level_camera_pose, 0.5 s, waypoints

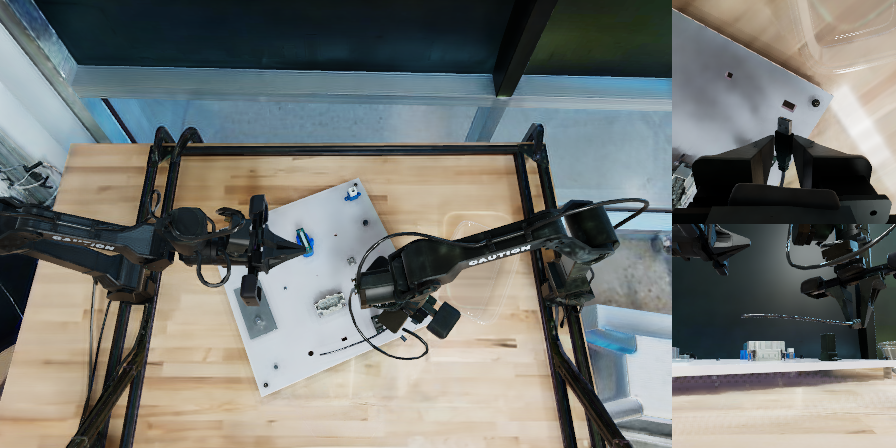R 135 935 249, 2 100 1, 77 -1 -63, 16. Camera 1029, -1 91 42, 100 1 0
R534734312502600501577499437016

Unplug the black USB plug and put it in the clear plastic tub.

R537730315499600495582498442000
